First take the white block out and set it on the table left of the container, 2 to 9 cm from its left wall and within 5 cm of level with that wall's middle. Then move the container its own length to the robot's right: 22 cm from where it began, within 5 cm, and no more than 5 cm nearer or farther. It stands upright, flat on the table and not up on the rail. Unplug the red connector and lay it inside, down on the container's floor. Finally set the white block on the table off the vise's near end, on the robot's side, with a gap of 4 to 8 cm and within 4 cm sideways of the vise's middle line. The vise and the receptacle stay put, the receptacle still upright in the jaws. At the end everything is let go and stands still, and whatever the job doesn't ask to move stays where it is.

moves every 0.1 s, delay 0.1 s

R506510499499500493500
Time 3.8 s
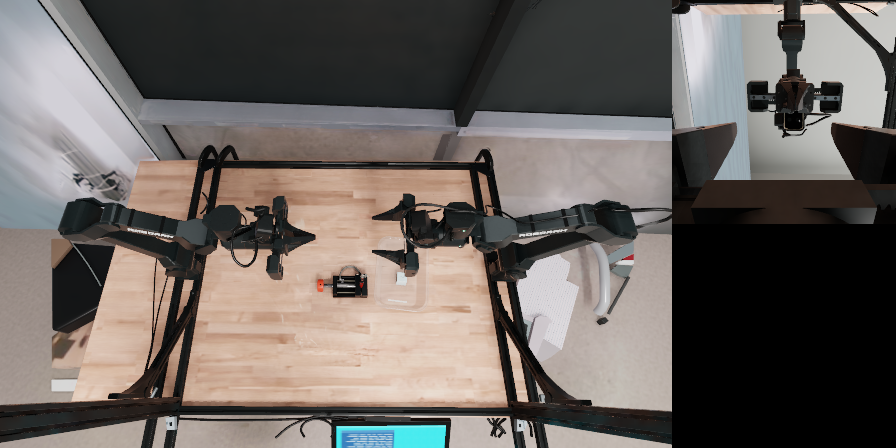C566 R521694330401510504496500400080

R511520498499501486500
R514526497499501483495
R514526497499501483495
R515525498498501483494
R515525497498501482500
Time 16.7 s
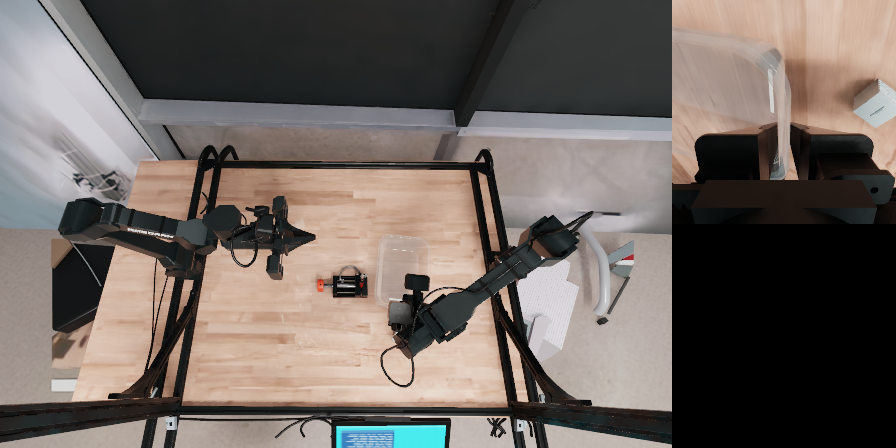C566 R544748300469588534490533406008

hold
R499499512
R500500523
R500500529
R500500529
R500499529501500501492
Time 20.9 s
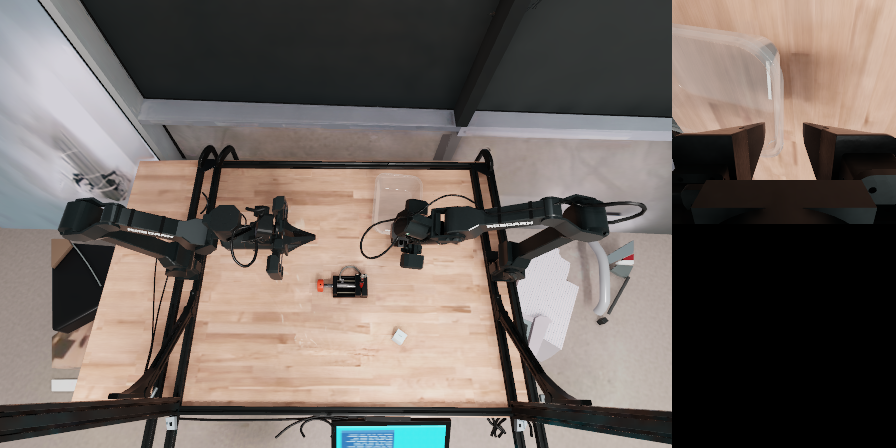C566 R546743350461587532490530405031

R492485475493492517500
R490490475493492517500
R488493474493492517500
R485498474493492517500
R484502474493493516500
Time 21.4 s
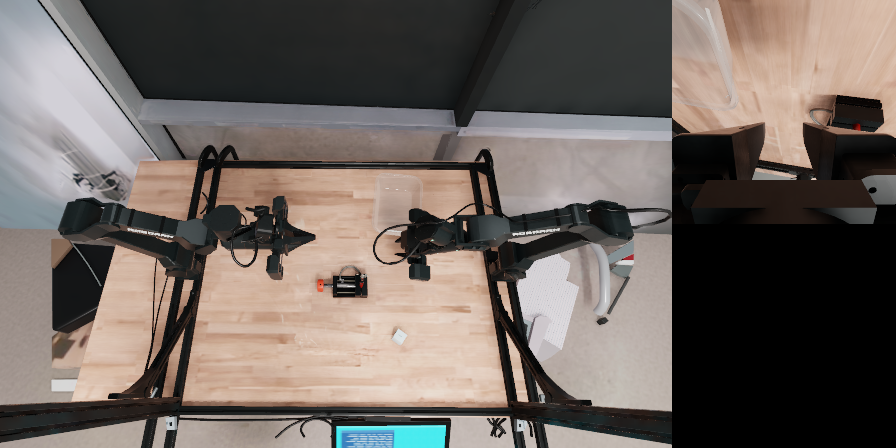C566 R541738337434574514496516401031

R483506474493493515500
R482507476494494514500
R490505486497496508500
R491504488497497507500
R490505486496497508500
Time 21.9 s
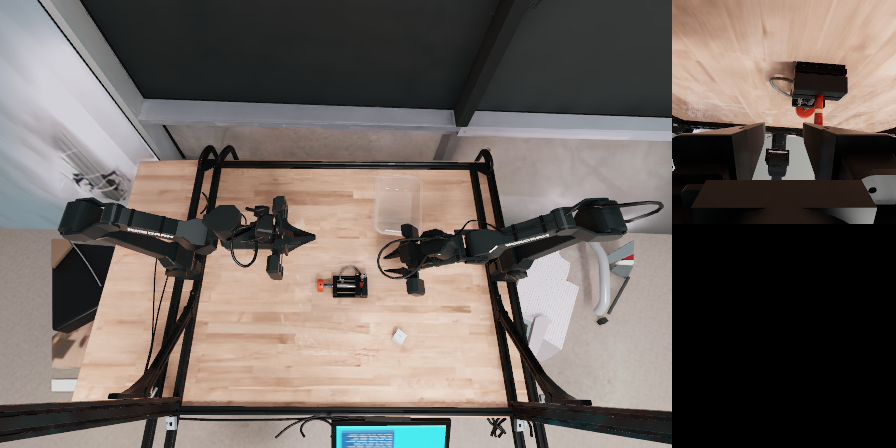C566 R534740326419558501503506400031

R489505485497496509500
R493502492498498505500
R496503493498498504505
R495503493498498504505
R495503492498498504500
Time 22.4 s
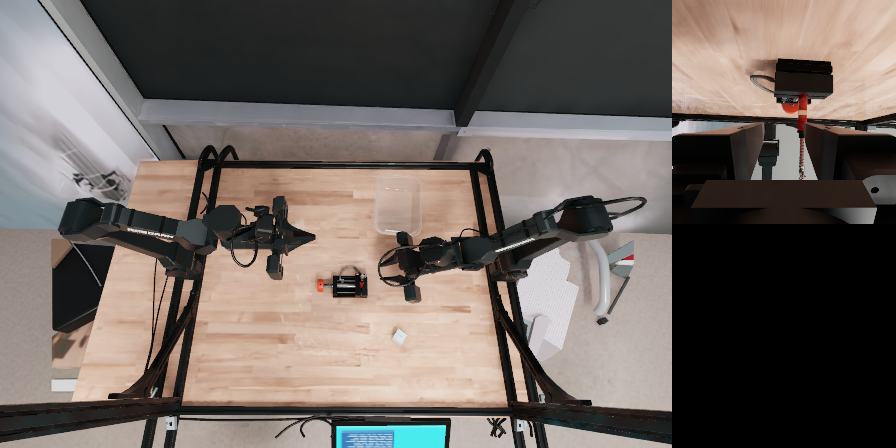C566 R530742321413550495507503400034

R496501494499499503500
R497502495499499503500
R496502496499499503500
R496502495499498503500
R496501495499499503500
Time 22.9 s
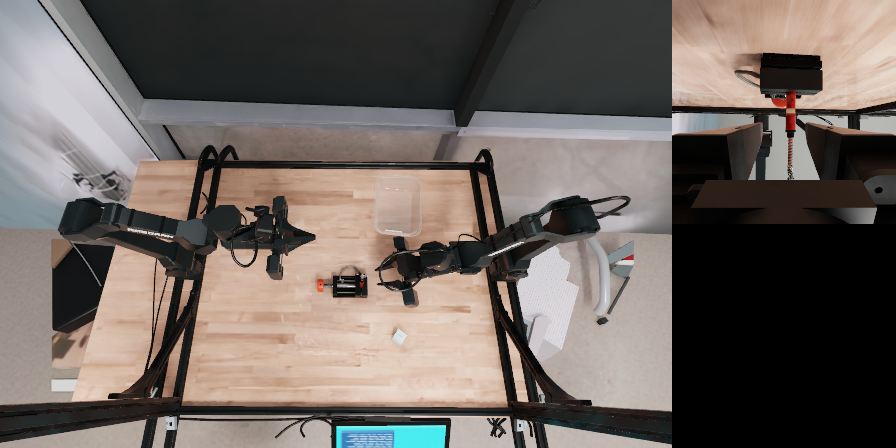C566 R528743318411544492510501400036

R498501497
hold
hold
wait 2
R492502499
R483504498
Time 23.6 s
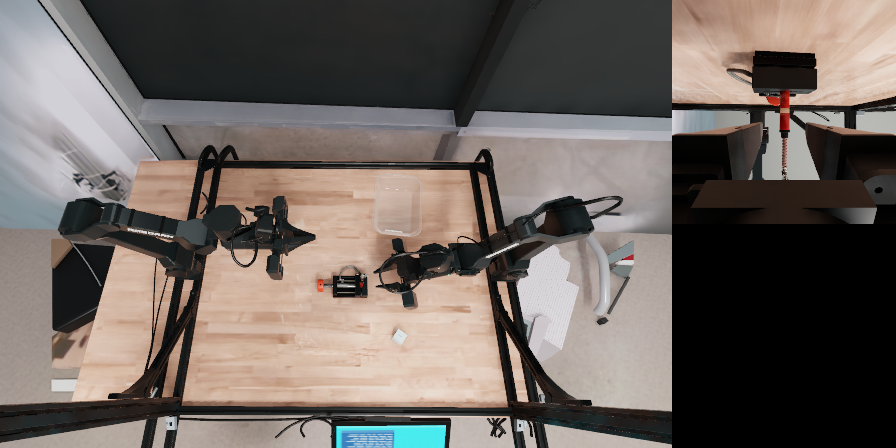C566 R527744317410542490511500401036

R478503498
R477503498
R482503498499499500492
R486501499499499500492
R493500499500500500467
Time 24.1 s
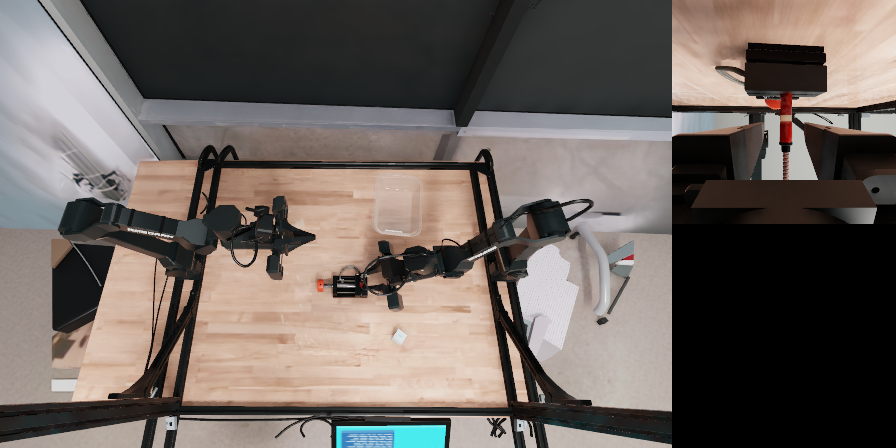C566 R518746316410542490511500401031

R497500499500500500471
R500500500500500500484
R500500501500500500490
R500500500500500500490
R500500501500501500490
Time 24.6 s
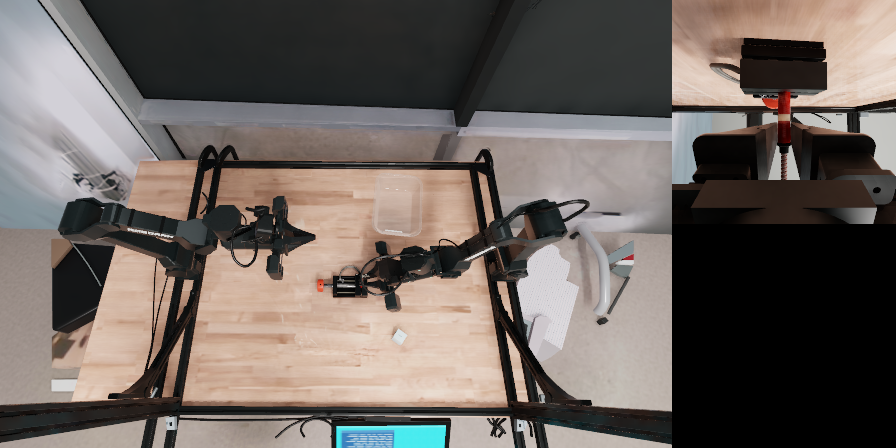C566 R516745316410542489511500401010

R500495500
R500491500
R500487501
R500485500
R500480500
R501475501
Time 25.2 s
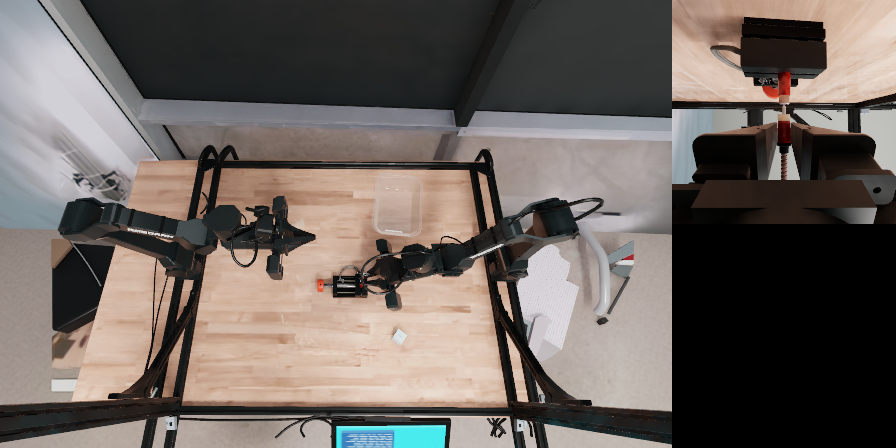C566 R516740316410542490511500401010

R500483500
R500494500
hold
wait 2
R505500510505495495490
R509501520509491491490
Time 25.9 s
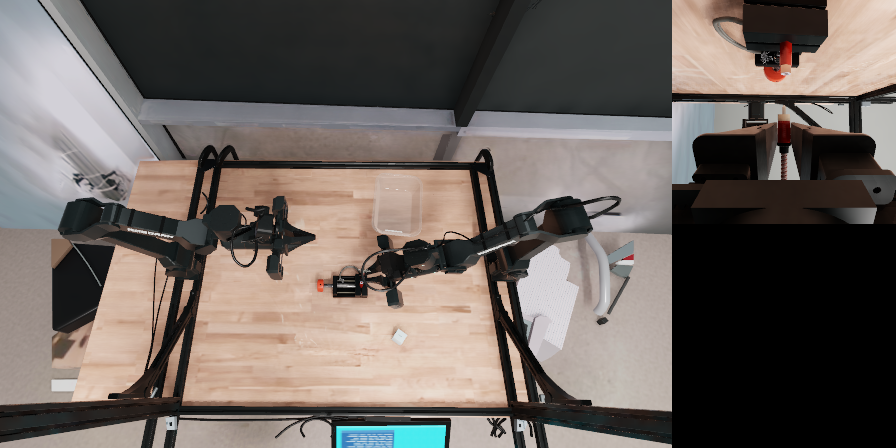C566 R516735317410543490511500401010

R512501524511488489490
R512502524511488489490
R511500525512488490490
R512501525512488490490
R512501525511488489490
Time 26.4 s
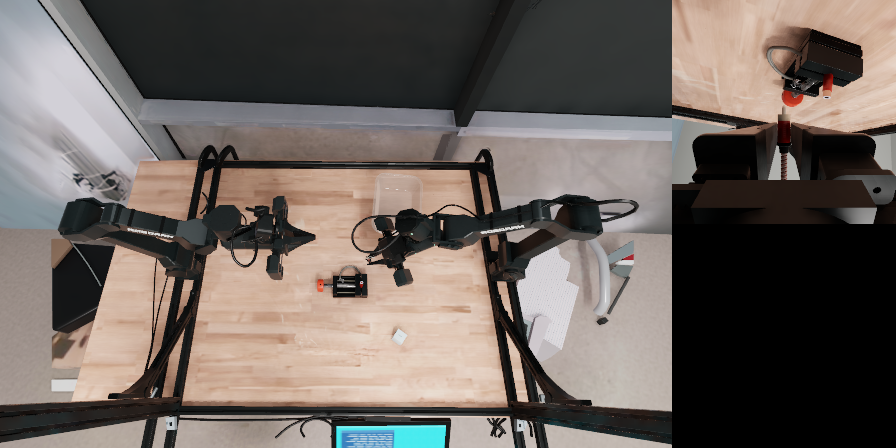C566 R522736329423561483532514406010

R513502525511488489490
R513502525511488489490
R513502525511488489490
R512501525511488489490
R512501525512488489490
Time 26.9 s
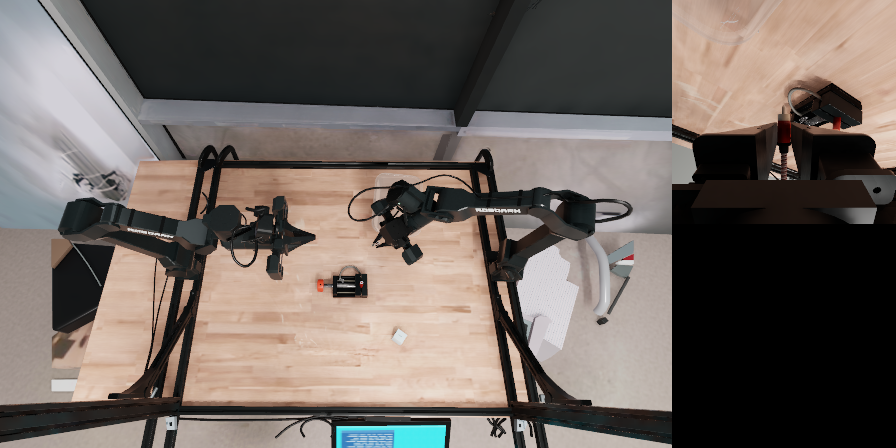C566 R529736341440578481554522419010

R512501525512488489490
R512501527512488489490
R512502527511488489490
R512502526511488489490
R512502526512488489490
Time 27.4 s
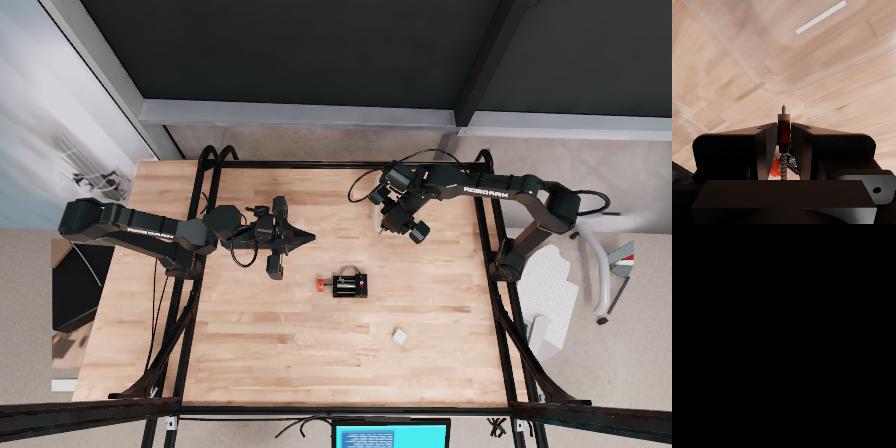C566 R535737354460590486574524437010

R512501526512488489490
R512501526511488489490
R513501526511488489490
R513502526512488489490
R512503527512489489490
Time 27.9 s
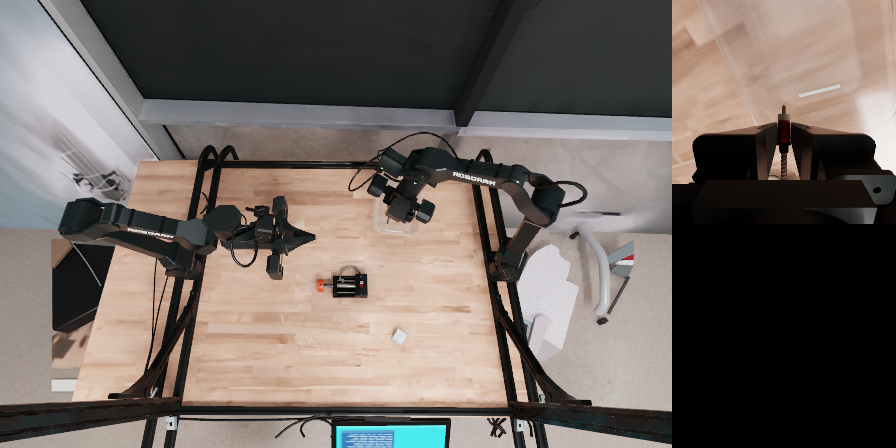C566 R541737367479598498589518459010

R512506526511489488490
R512508526511488489490
R511514524510489490490
R510518522509491491490
R507522517507493493490
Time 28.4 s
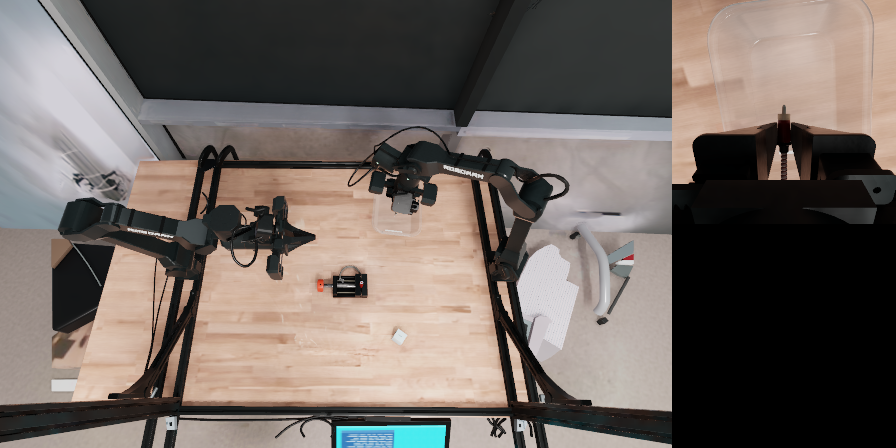C566 R546742380496599513598507481010

R506525513506494494490
R504526508504496496490
R503522505502498498490
R501518502501499499490
R500510502
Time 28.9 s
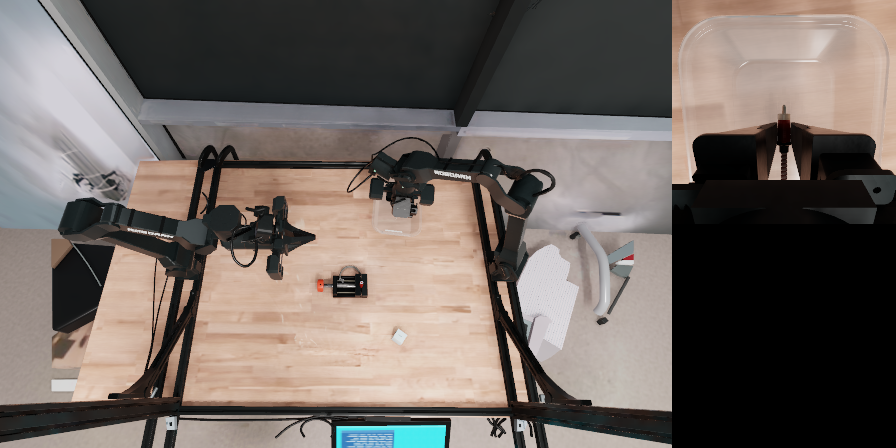C566 R549753385501598521599501488010

R500508501
R501509500
R500509500
R500508500
R500507500
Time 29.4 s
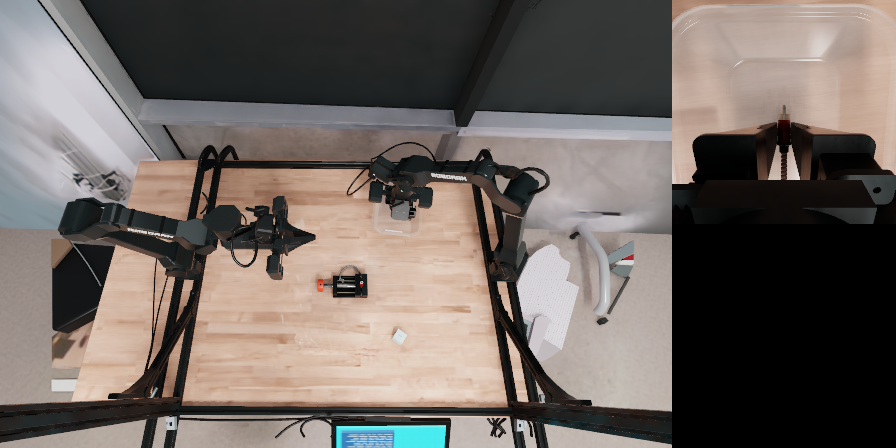C566 R549757385502598521599501488010

R500506500
R500506500
R500506499
R500504500500499499518
R501502500500499499518
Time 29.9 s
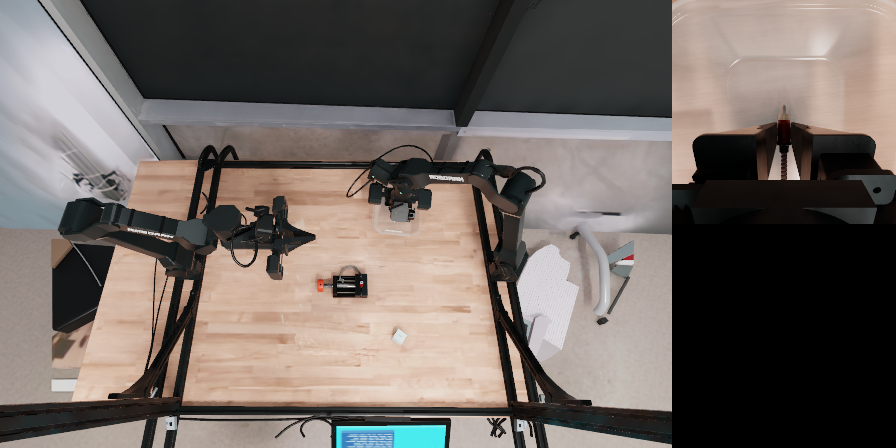C566 R549760385502598521599501488011

R500500500500500500515
hold
hold
hold
R500486495
R500473490
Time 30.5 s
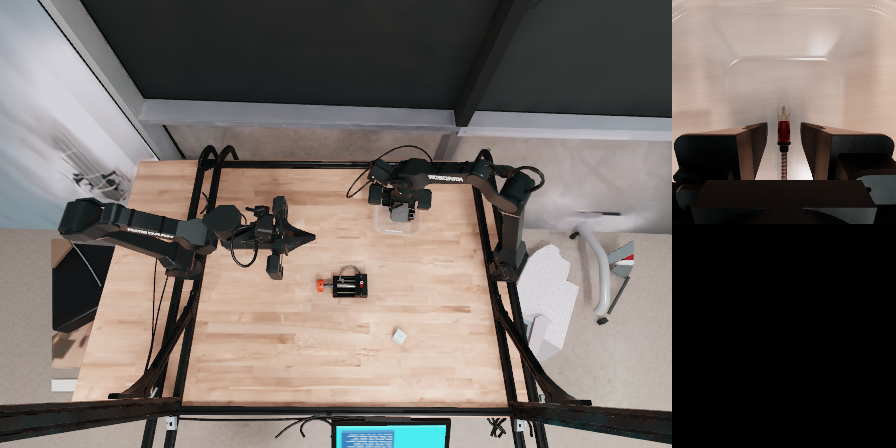C566 R548760385502598521599501489027

R499466474
R499466461
R498471460
R499477466499500500500
R500484470497501501500
